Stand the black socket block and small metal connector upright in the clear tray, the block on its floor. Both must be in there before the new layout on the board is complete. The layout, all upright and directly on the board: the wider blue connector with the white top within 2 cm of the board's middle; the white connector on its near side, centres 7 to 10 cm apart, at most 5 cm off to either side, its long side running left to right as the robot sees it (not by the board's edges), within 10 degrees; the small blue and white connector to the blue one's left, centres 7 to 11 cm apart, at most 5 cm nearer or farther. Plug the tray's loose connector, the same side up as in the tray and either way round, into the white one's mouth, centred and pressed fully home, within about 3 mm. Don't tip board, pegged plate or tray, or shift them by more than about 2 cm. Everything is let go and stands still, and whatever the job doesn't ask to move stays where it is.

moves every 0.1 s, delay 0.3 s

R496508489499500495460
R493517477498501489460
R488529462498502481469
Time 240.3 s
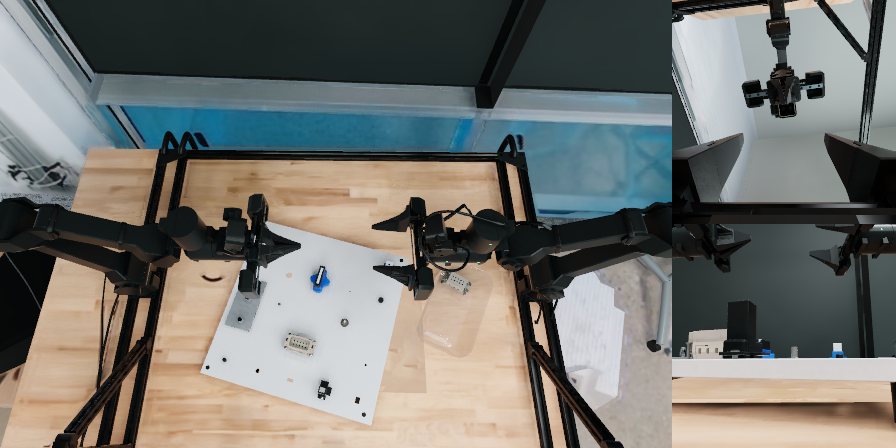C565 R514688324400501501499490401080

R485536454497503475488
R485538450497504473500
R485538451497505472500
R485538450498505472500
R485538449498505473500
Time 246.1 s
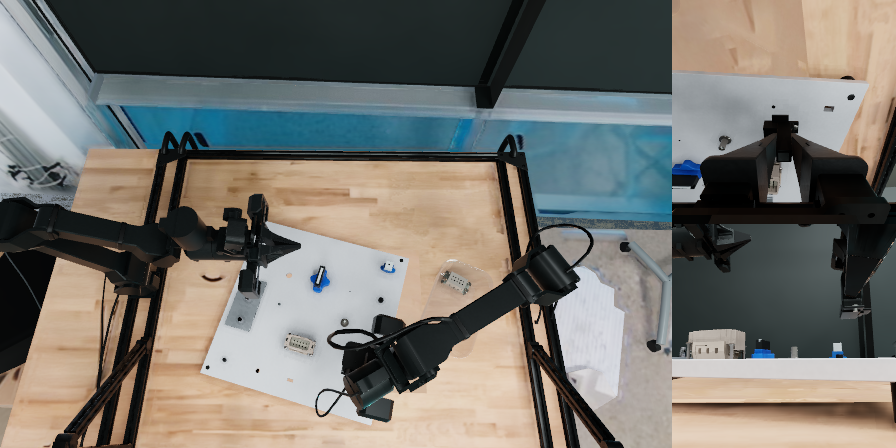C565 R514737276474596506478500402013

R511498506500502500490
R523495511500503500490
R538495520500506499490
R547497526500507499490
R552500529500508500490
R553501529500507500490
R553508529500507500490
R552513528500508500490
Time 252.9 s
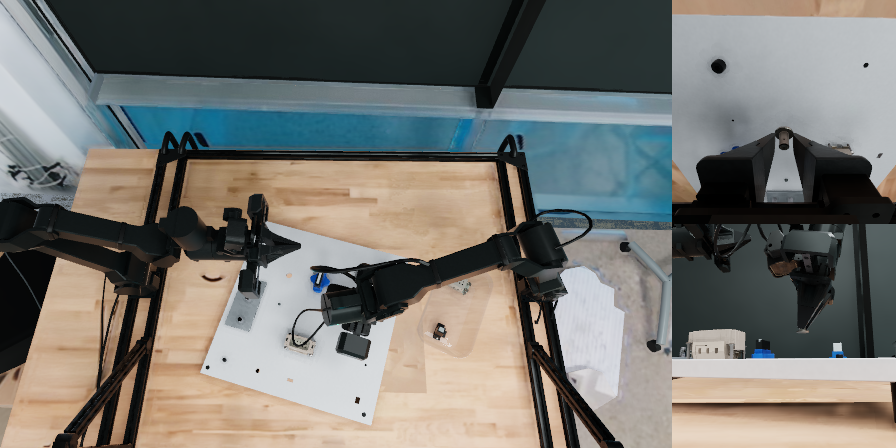C565 R506740304475597507474500403017

hold
R515496502500501500490
R529492505500502500490
R548493508500504499490
R561497510500506499490
R567500511500506500490
R567501511500506500490
R566504512500506500490
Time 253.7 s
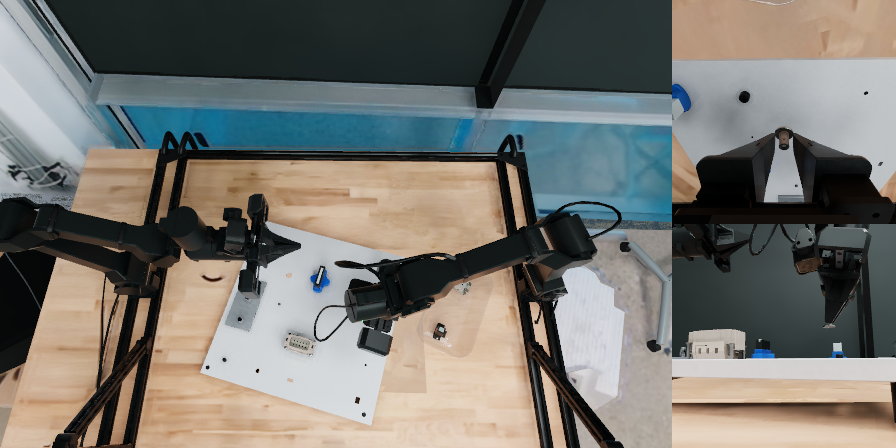C565 R523737306476597508469500405017

R567507512500506500490
R556519510500506500490
R546530508500505500490
R525536504500503500490
R509538501
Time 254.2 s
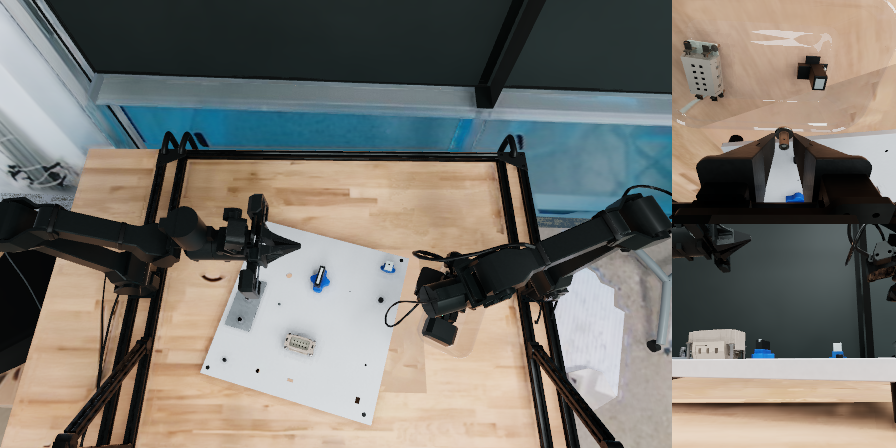C565 R556740311477597510460500408017

R500528500
R500519501
R499508500
R500503500
hold
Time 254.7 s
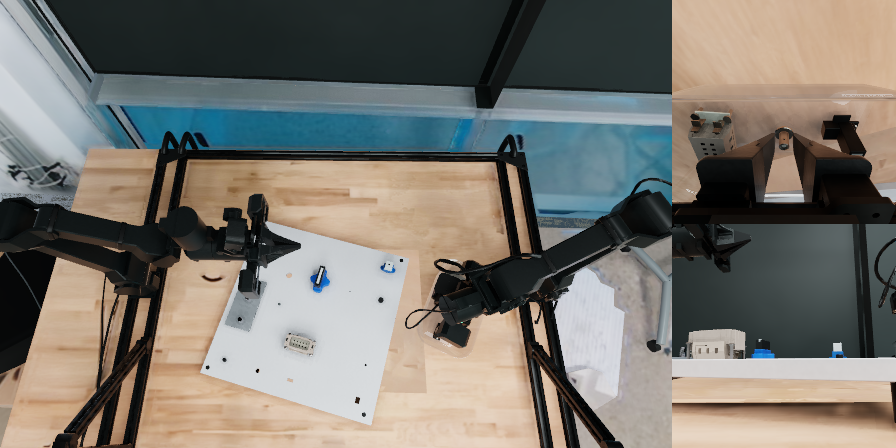C565 R562755312477597511457500410017

hold
R500500500501500500538
R500500500501500500538
R500499500500501500531
R500500500500501500511
hold
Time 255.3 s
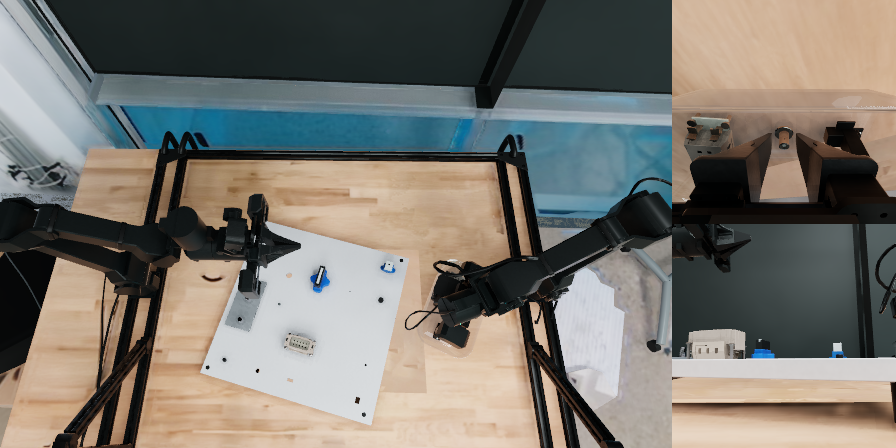C565 R562756312476596512458501409043

hold
hold
hold
R500486500
R500473500
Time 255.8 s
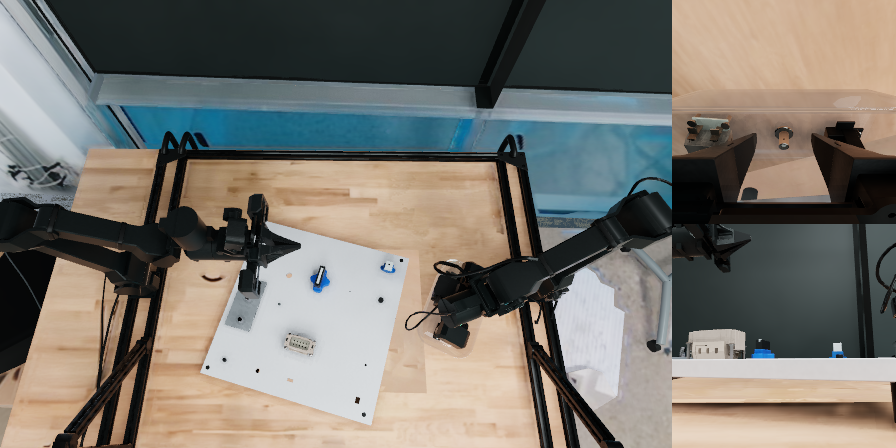C565 R562756312477597512457501410054

R490459497500498502500
R482454495500497502500
R463460489500497504500
R452472485501497503500
R443486482501497504500
R440493482501497504500
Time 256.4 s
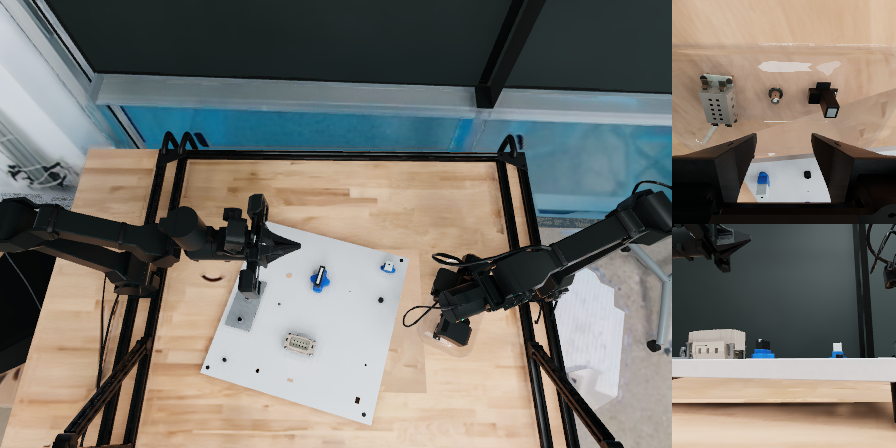C565 R555738310474596511459500409054

R440498481501497503500
R440497481501497504500
R440498481501497504500
R440498481501497504500
R440498481501497504500
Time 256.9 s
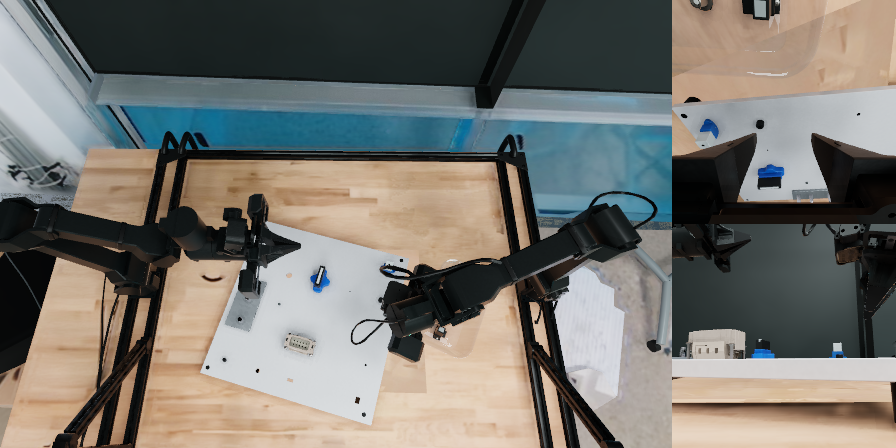C565 R525734301468594512464499407054

R440499482502497503500
R441501483502497503500
R442503484501497503500
R456508489501497503500
R468513494
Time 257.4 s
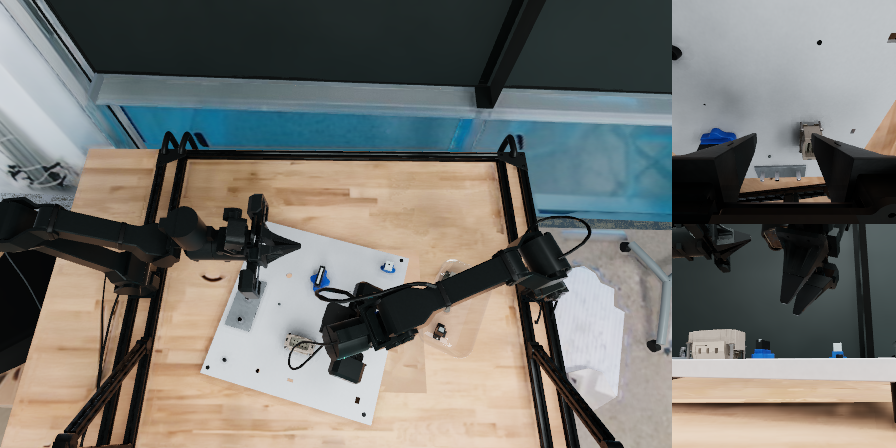C565 R495735292462592512469500405054

R485509498
R495502500
hold
hold
hold
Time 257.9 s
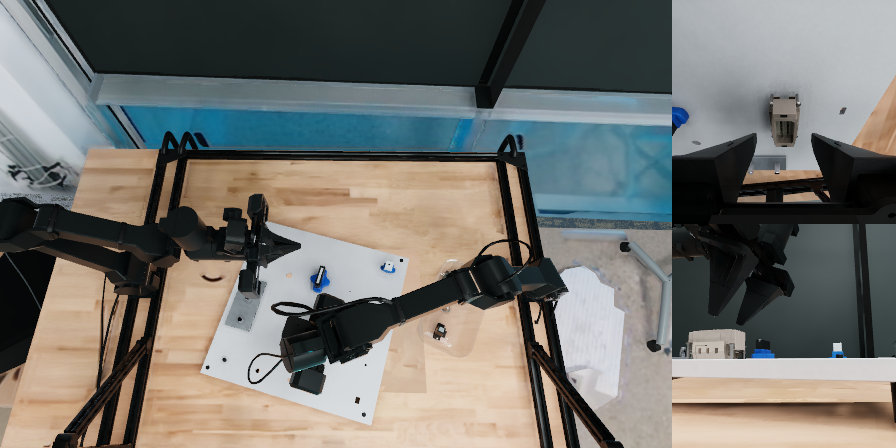C565 R481739289460591512471500404054

R494512501
R488524503
R488526503
R492519503
R496508501
R498502500
hold
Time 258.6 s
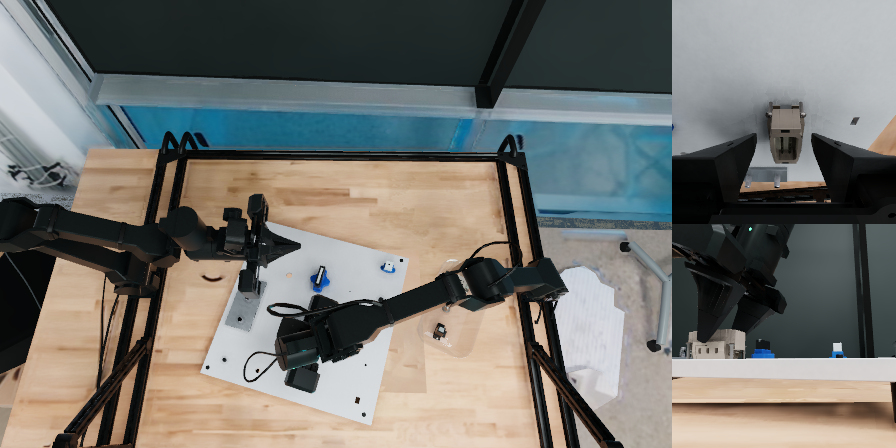C565 R477747291460591512471500404054

hold
hold
hold
R500500500500500500460
R500501500500500500460
R500500500500500500460
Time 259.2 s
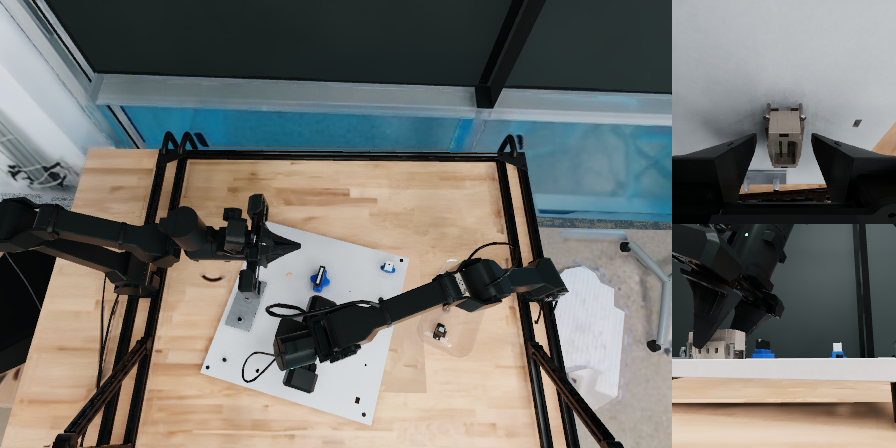C565 R477748291460591512472500404054

R500500500500500500468
R500500500500500500468
R500500500500500500468
R502488500
R503476501
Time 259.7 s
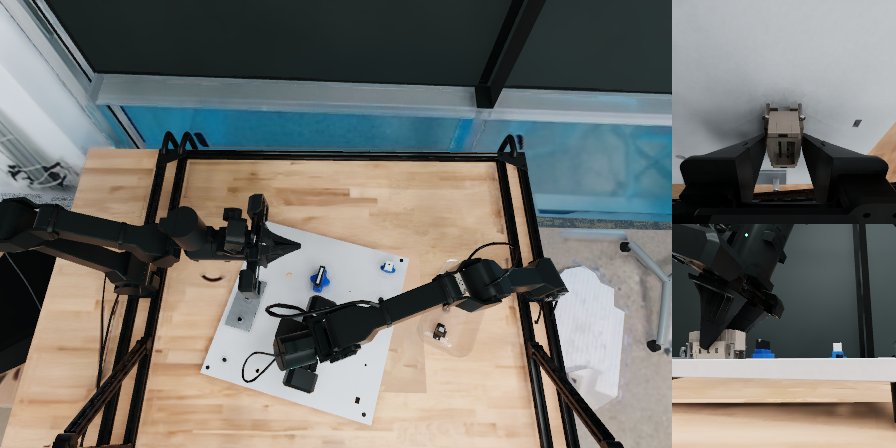C565 R477748291460591512472500404033

R511473504
R518477507
R513489505
R504496501
hold
hold
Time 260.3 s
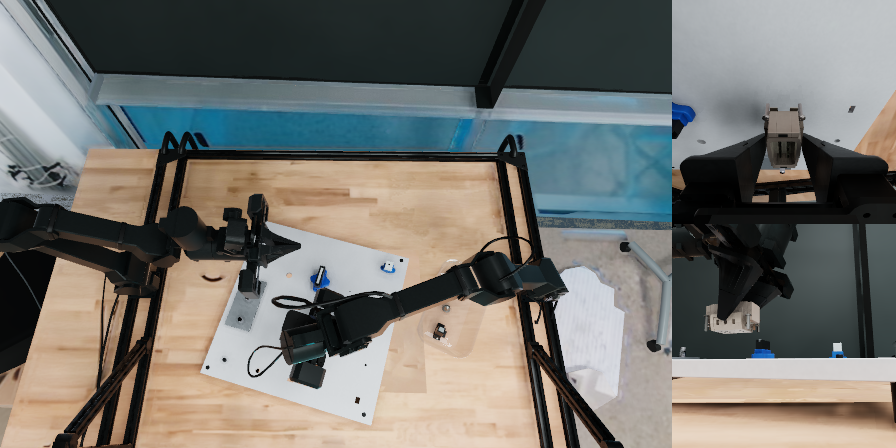C565 R482738292460591512472500404033

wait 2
R506501504499507499490
R511501507498514497490
R516501512497524496490
R519502515496530496490
R522503516497533496490
R522502516498533496490
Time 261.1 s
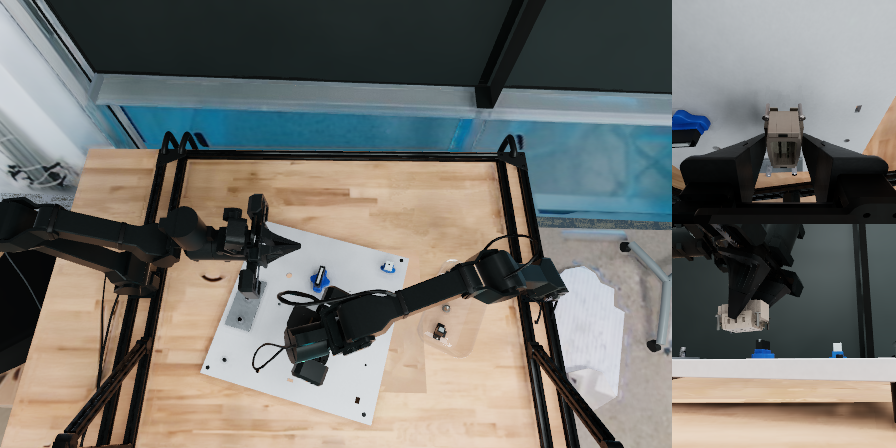C565 R486738295465592517456499410033

R521502516500533497490
R521503515501534499490
R521504516503534500490
R521504516504533500490
R520506515505532501490
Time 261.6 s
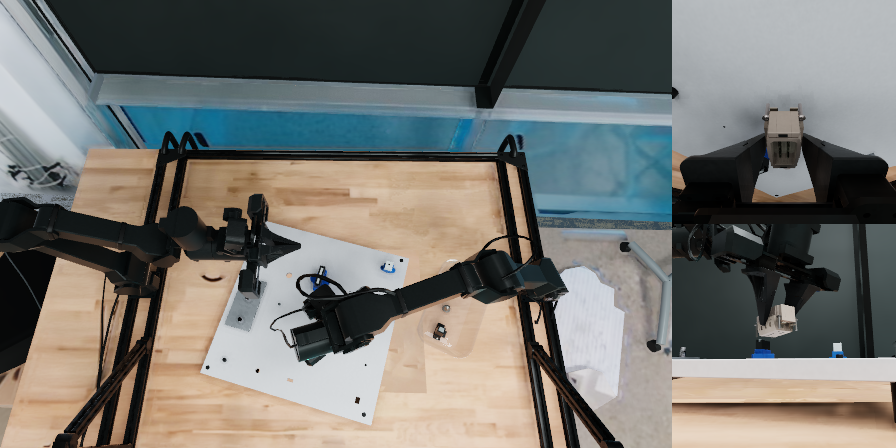C565 R497739302483594530414501450033

R519506514505530502490
R515512511504521502490
R511517509503512501490
R505516505501504500490
R501512502
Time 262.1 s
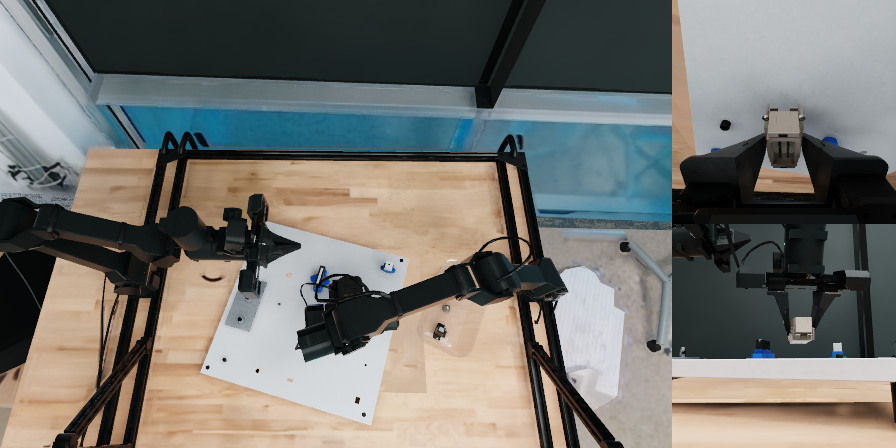C565 R507743309500591542400501499033

R500506501
R500502500
hold
hold
R500500500500500500532
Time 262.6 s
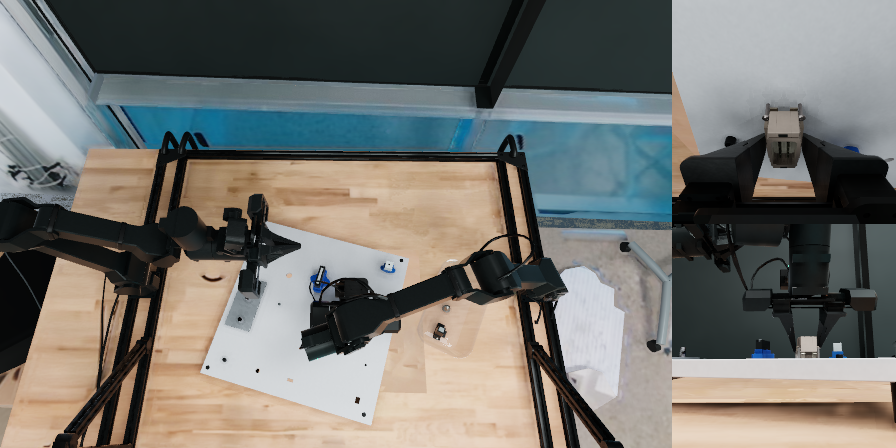C565 R507748310501590543400500502033

R500500500500500500532
R500500500500500500528
R500500500500500500508
hold
hold
hold
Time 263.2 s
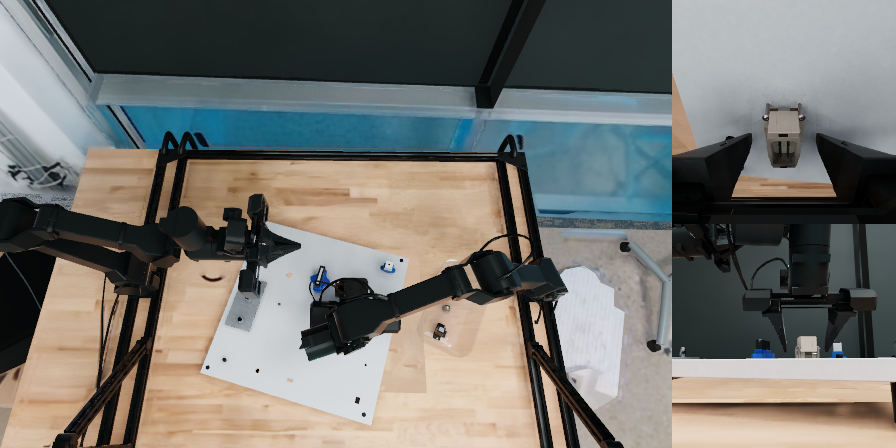C565 R507748310501591543400500502064

R500485500
R500471500500498500500
R497469504498485500500
R494474507496473500500
R489483512496466500500
R487488516497466501500
R485494518499466502500
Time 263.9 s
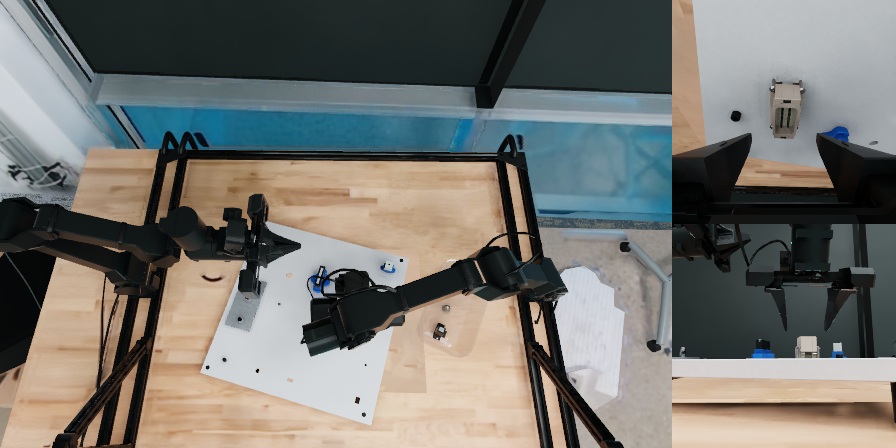C565 R506737311494592539401500483064

R484497519500466503500
R483500519502466504500
R483501519503466504500
R483503517505466505500
R483505517506467506500
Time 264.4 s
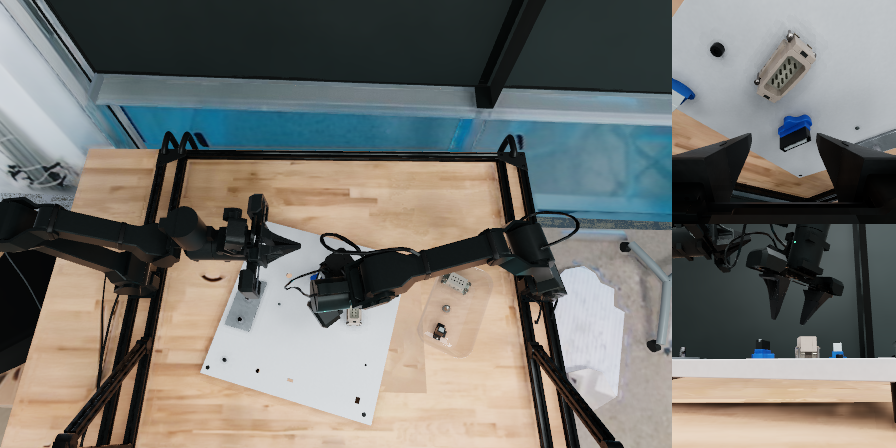C565 R499734320471592526428497431064

R486508512506474506500
R490510507505480505500
R495506503503491503500
R498501501501497501500
hold
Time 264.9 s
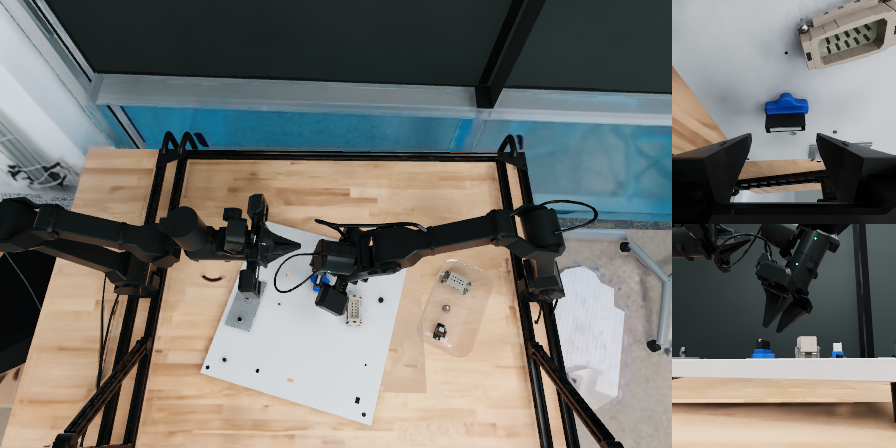C565 R492737327453587515470500405064

hold
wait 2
R495510502
R490520504
R489519504
R492514502
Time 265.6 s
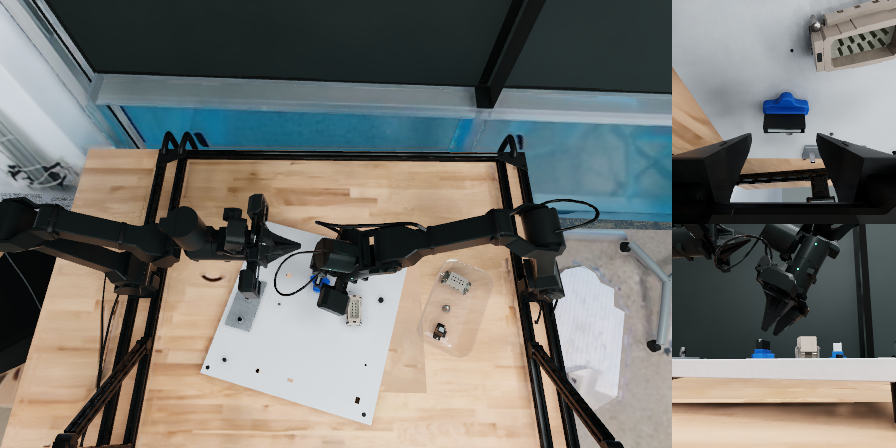C565 R491738327452586514473500404064

R496506501
R498502501
hold
hold
hold
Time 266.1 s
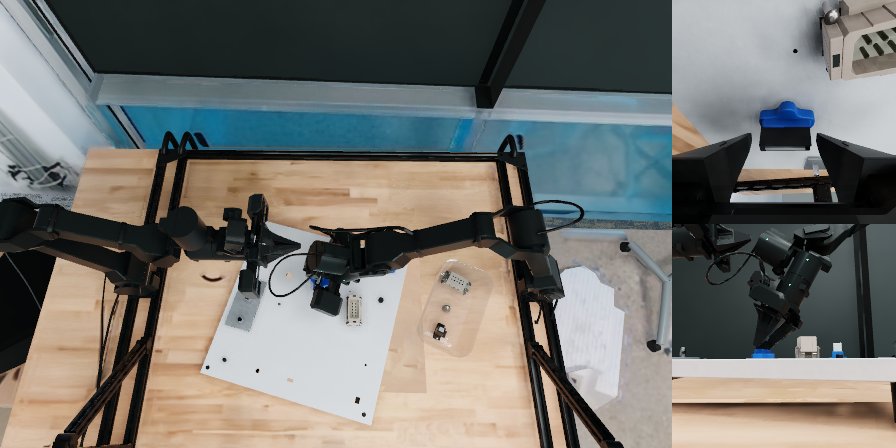C565 R488744328452587514473500404064

hold
R500501500500501500460
R501500499500500500460
R501500500500500500460
R500500500500500500460
R500501500500500500460
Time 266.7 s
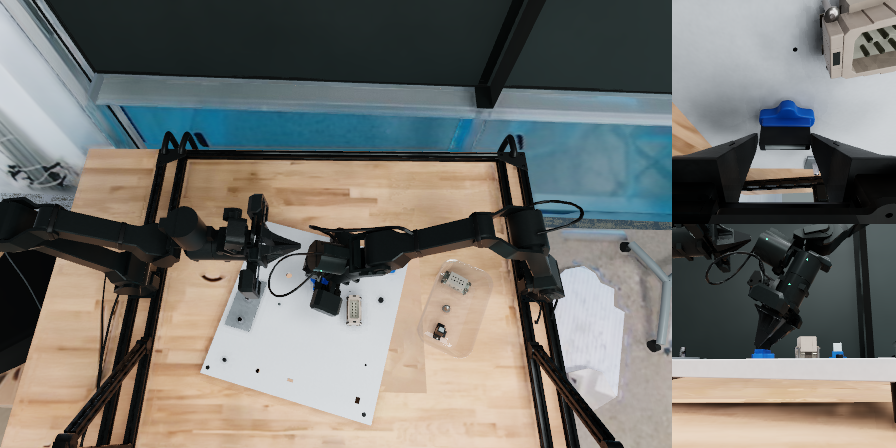C565 R488745328452587514473500404047

R500500500500500500460
R501489499
R501478499
R504474493
R506476487
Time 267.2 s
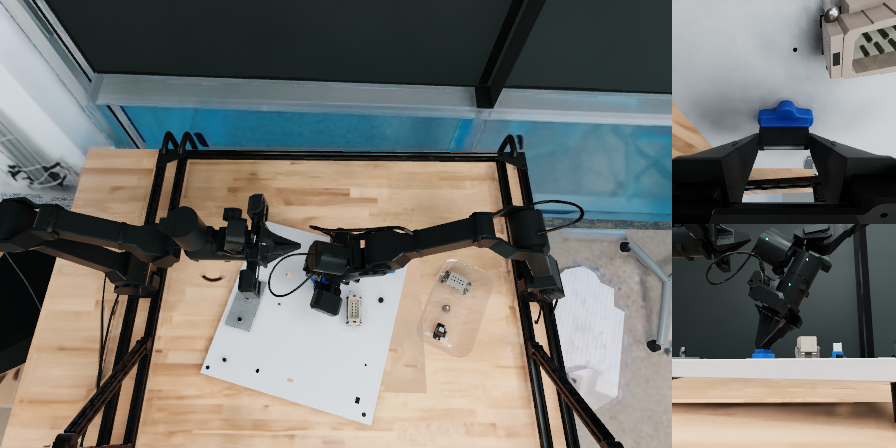C565 R488744328452587514473500404047

R504487490
R501495497
hold
hold
hold
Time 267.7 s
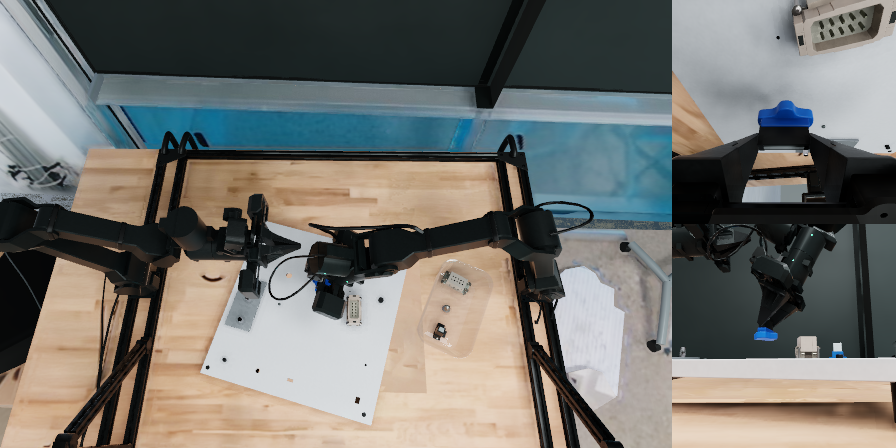C565 R489735325452587514473500404047

hold
R497503489
R494505478
R490509466
R489512463
R492515474
R495516485
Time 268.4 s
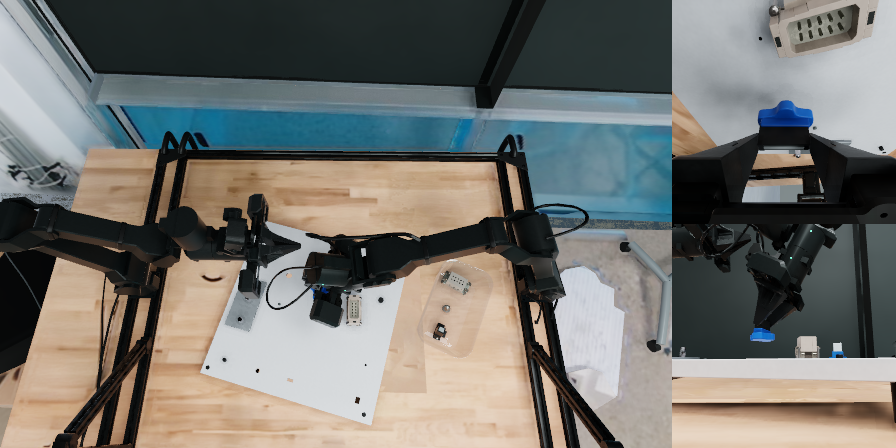C565 R487737317452586514473500404047

R498514496
R499512498
R500506500
R500503500
hold
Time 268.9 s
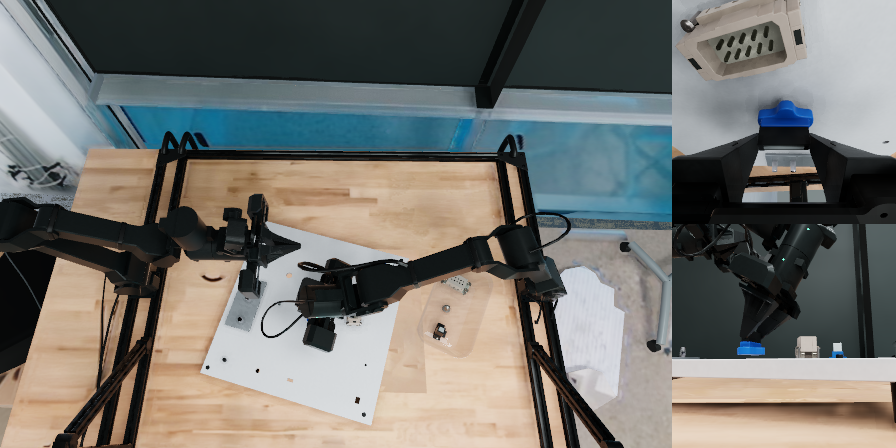C565 R484744310452586514473501404047

hold
hold
R500500500500500500514
R500500500500500500512
R500500500500500500510
hold
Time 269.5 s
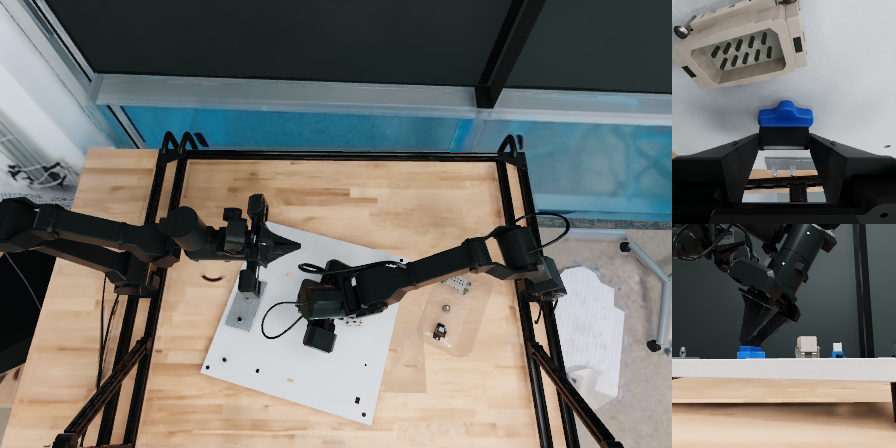C565 R484744310452587514473501404047

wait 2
R501487500
R501474501
R511464506499500497500
R522462511499499495500
R538472519498499493500
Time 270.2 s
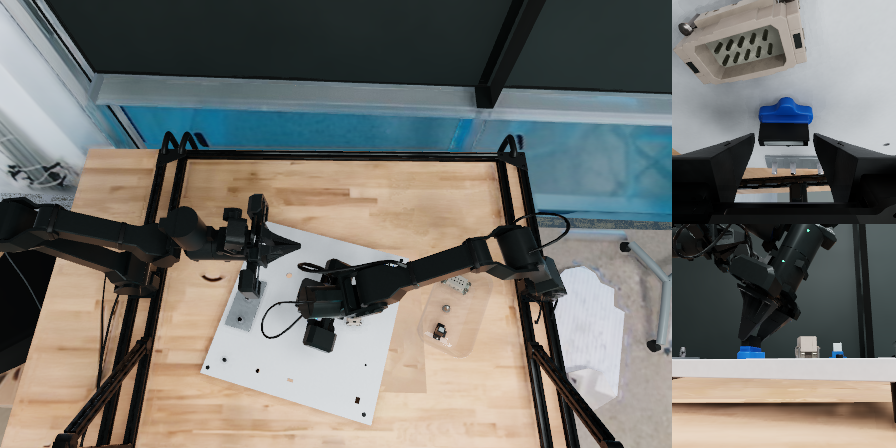C565 R485740310452587514473501404058

R548481524498498493500
R554493528498499493500
R555498528499499493500
R555504528499498493500
R554505528498498493500
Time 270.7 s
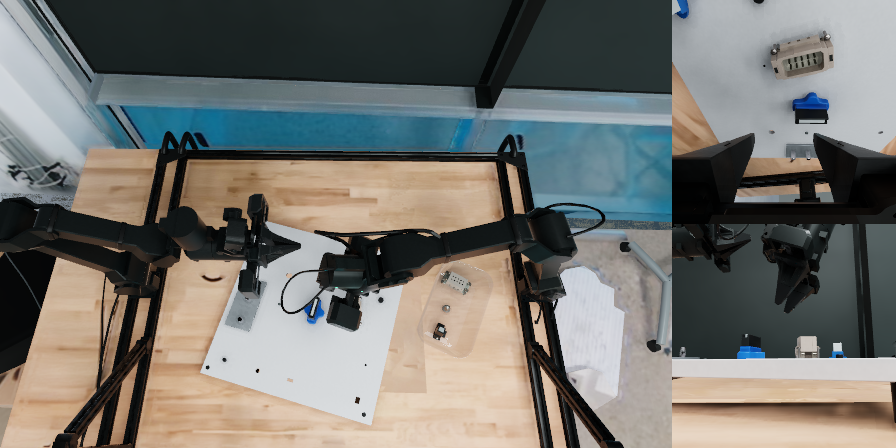C565 R504727319461592511474500403058

R547514526498498493500
R540521523498499494500
R522526515499499495500
R507527508499499497500
R500516503
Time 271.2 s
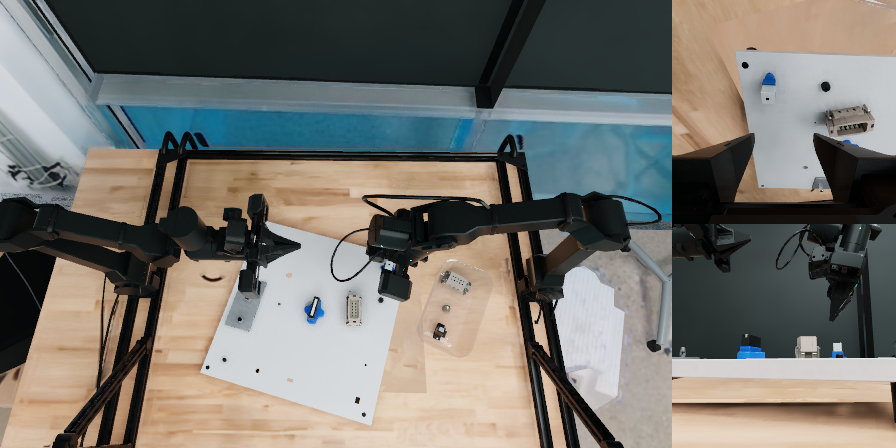C565 R529732332472596507476500403058

R500506501
hold
hold
hold
hold
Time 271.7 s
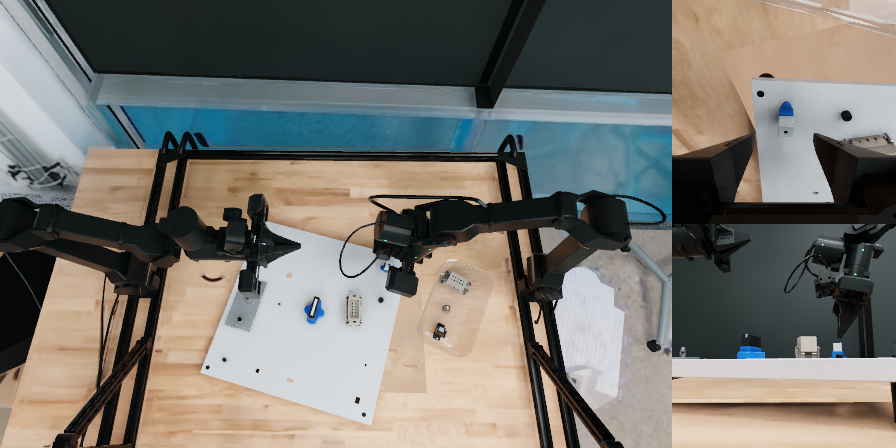C565 R531738334475597506477500403058

R497510501500500500482
R494521501500500500482
R494521501500500500489
R496515501
R498507501
R500502500
hold
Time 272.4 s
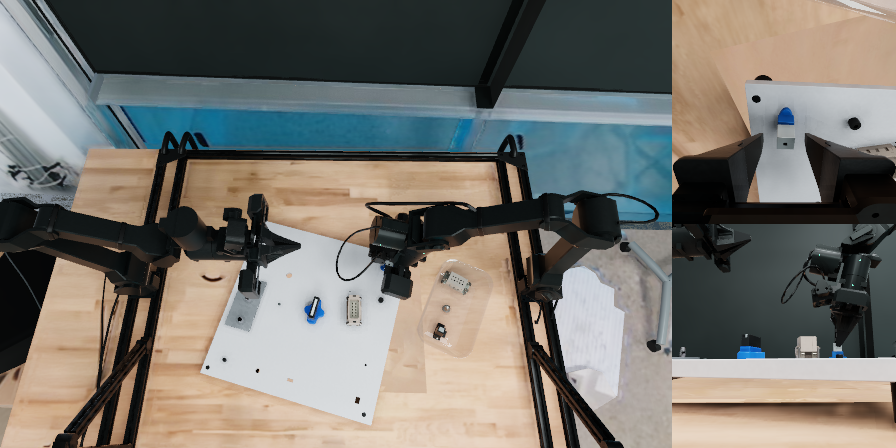C565 R528745335475597506477500403040

hold
R500500500500500500460
R500500500500500500460
R500500500500500500474
R500500500500500500485
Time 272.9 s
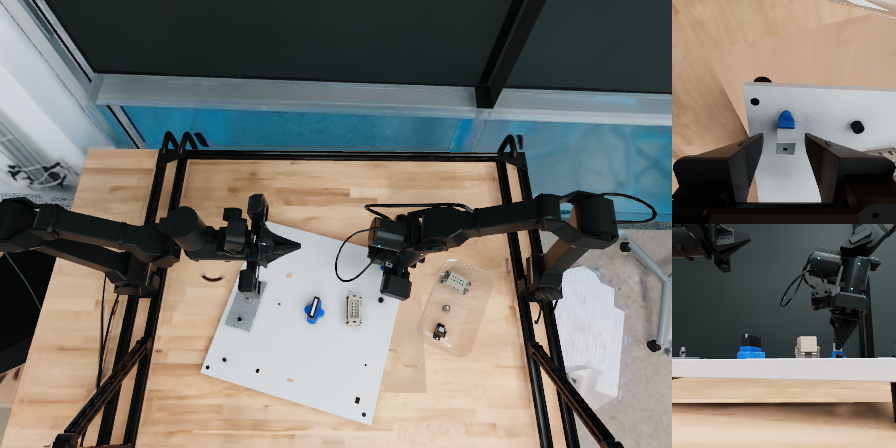C565 R528746335475597506477500403027

R500500500500500500485
R500500500500500500485
R500489500
R500478499
R495473494
R491476490
R493485493
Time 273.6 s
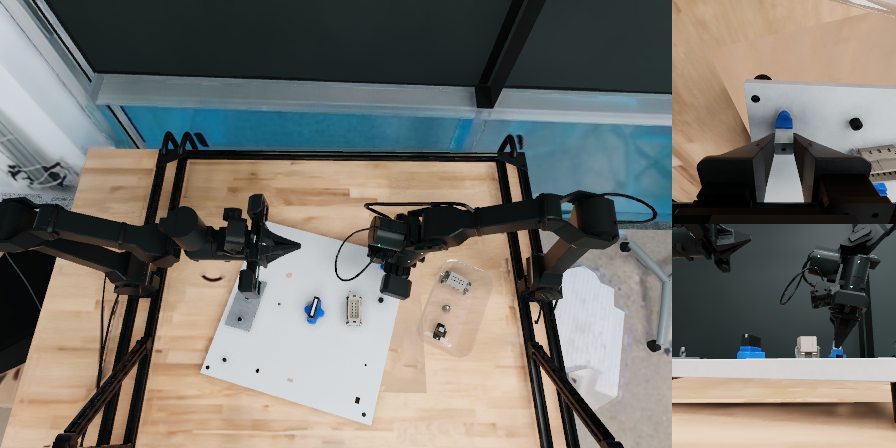C565 R529742335475597506477500403016

R498496498
hold
hold
hold
hold
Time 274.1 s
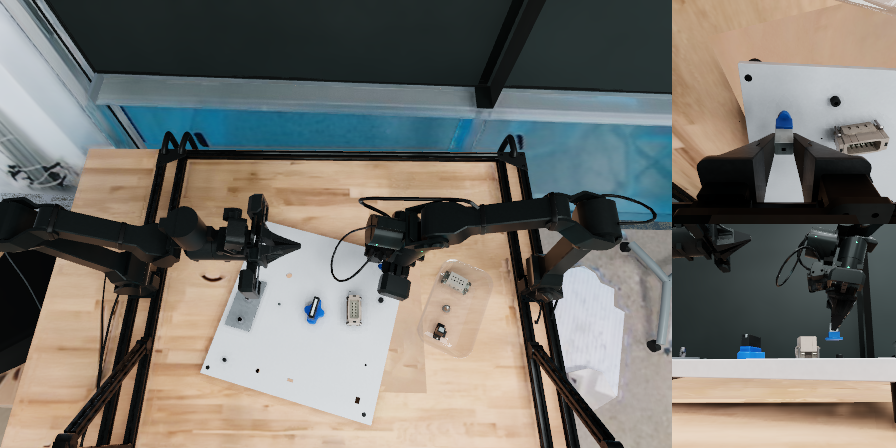C565 R526736332475597506477500403016

R491499489500498500490
R482500479500495500490
R469499464500491500490
R462499457500490500490
R459498452500489500490
R459499451500488500490
R458499451500488500490
R458499451500488500490
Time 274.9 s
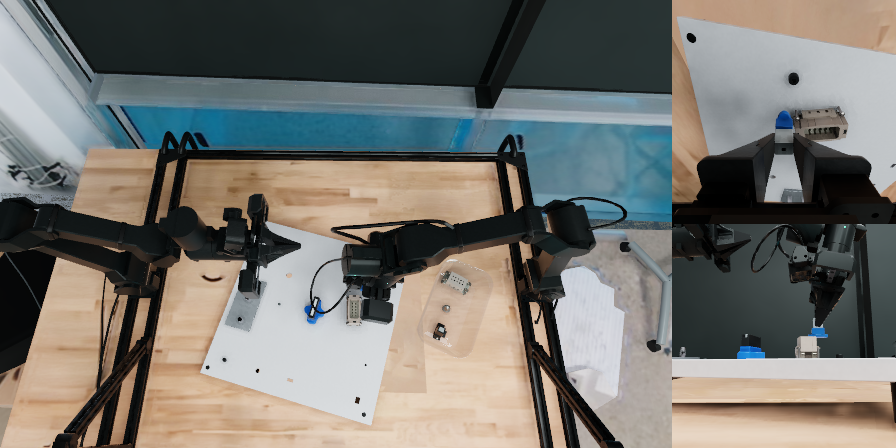C565 R511736315474597502491500400016

R460503454500489500490
R461507456500489501490
R473515469500492501490
R485521482500496500490
R494519494
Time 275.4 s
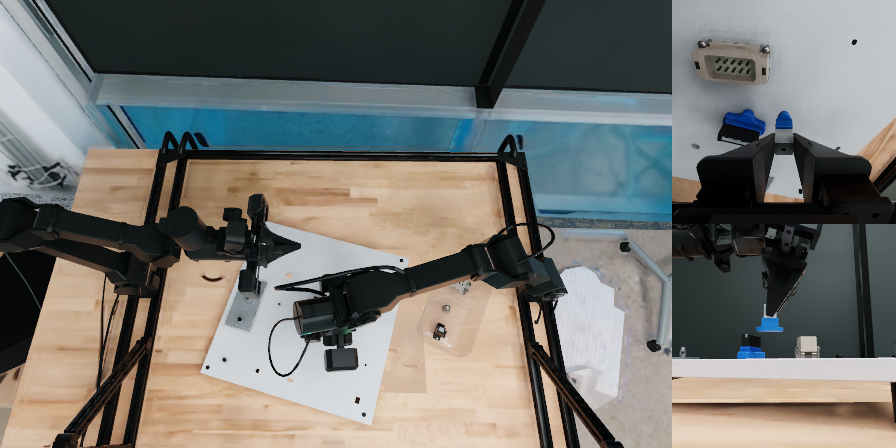C565 R492737294474597498509501400016

R497514498
R499506500
R500502500
hold
hold
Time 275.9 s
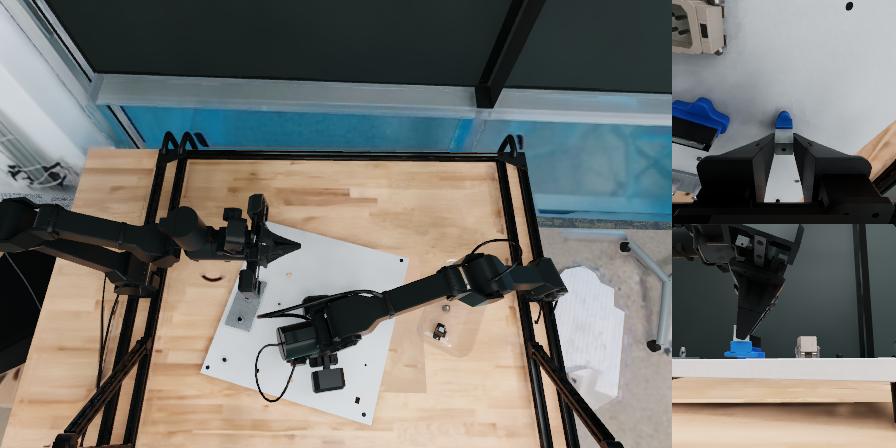C565 R486746287475597497515500401016

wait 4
R500500500500500500528
R500500500500500500528
R500500500500500500522
R500500500500500500505
hold
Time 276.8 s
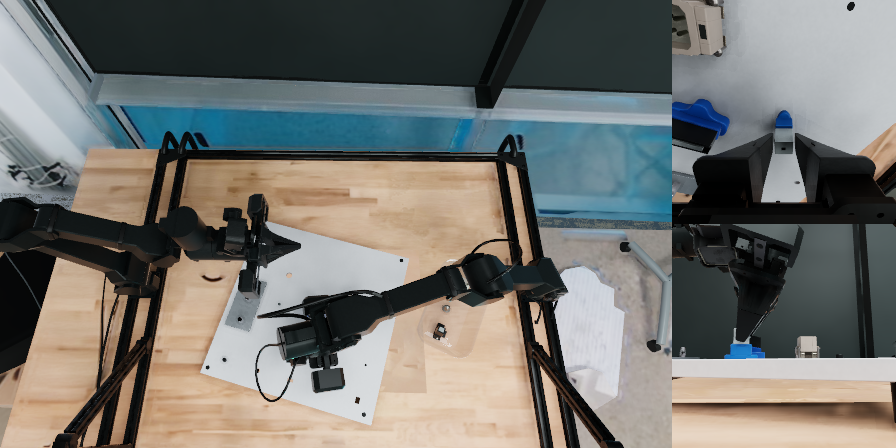C565 R486746287475597497515500401038

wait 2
R501487501
R502474501
R517473508500504500500
R533479515500508500500
R548489522500511499500
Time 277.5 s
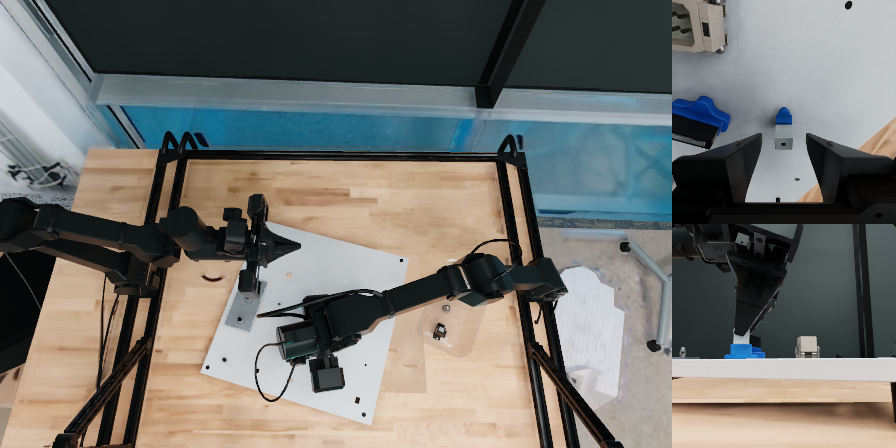C565 R486741287475597497515500401043

R556495526500513499500
R560499527500513499500
R561502527500513499500
R561502527500513500500
R560502527500513500500
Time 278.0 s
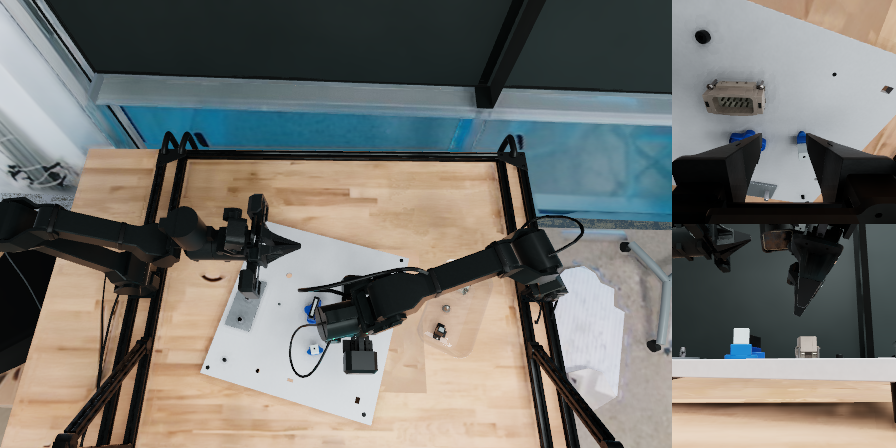C565 R510735297476597501496500400043

R560501527500514500500
R560501527500514500500
R561502528500513500500
R561502527500513500500
R559503527500513500500
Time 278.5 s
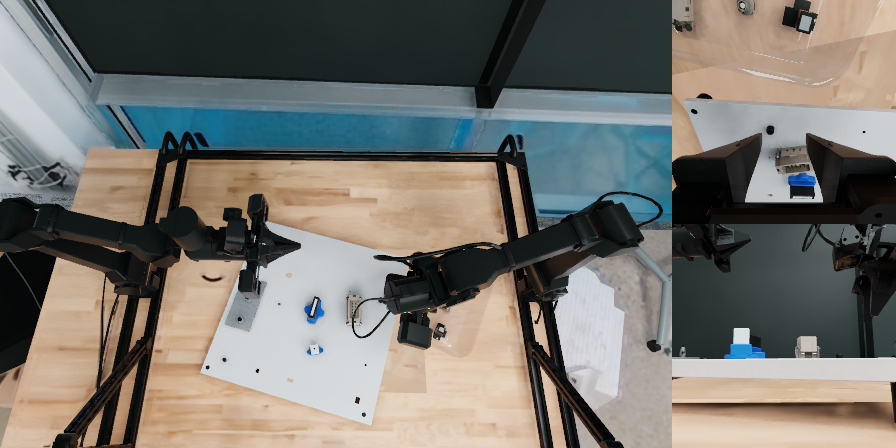C565 R541734310476597507473500404043

R557505527500513501500
R541511521500510501500
R526515515500507500500
R512510507
R504503503
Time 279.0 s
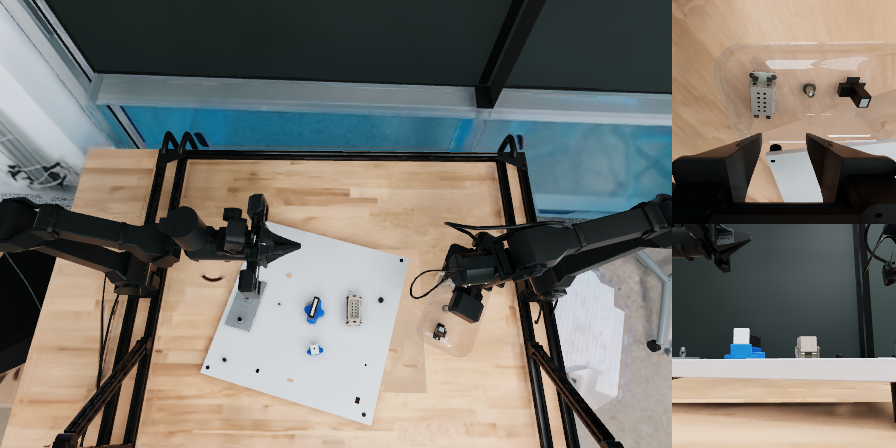C565 R569737323477597512453500412043

hold
hold
hold
hold
R497511501
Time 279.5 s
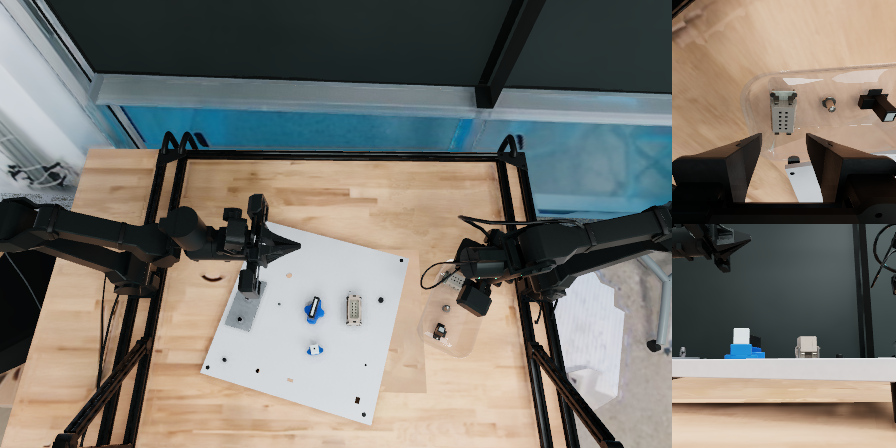C565 R572739325477597513451500413043

R494522502
R494528503
R494527503
R496520503
R497514502
R498507501
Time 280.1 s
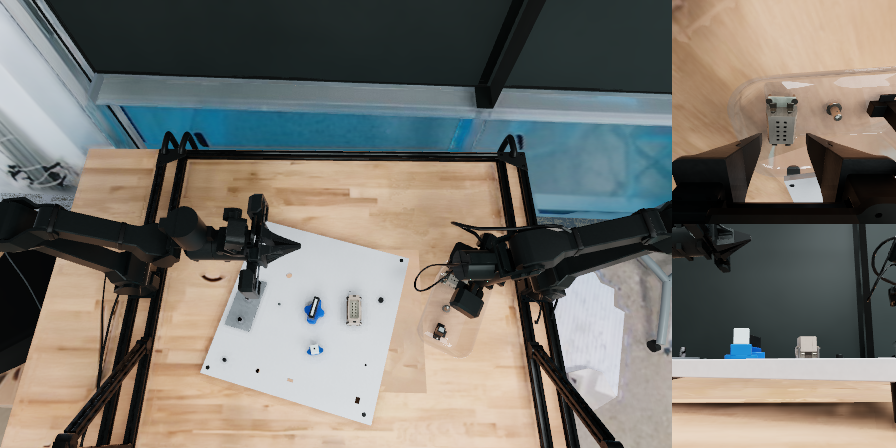C565 R569748326477597513451500413043

R500503500
hold
hold
hold
hold
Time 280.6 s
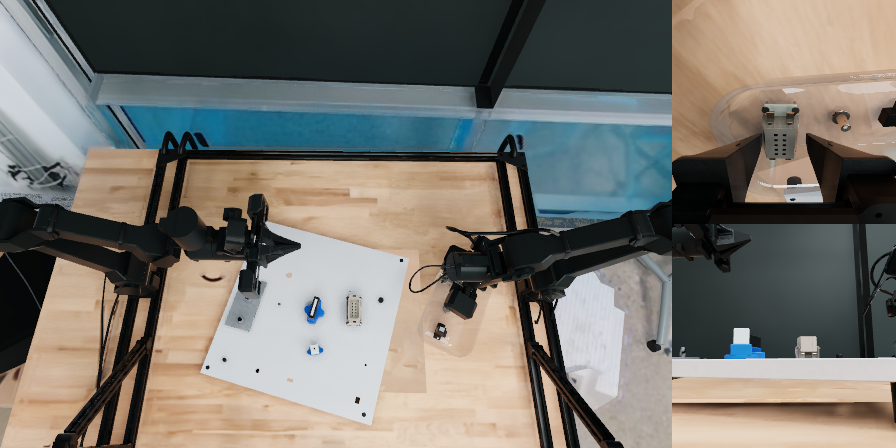C565 R568752327477597513451500413043

R500500500501499500460
R500500500500500500460
R500500500500500500468
R500500500500500500468
R500500500500500500468
R500483501
R500467501
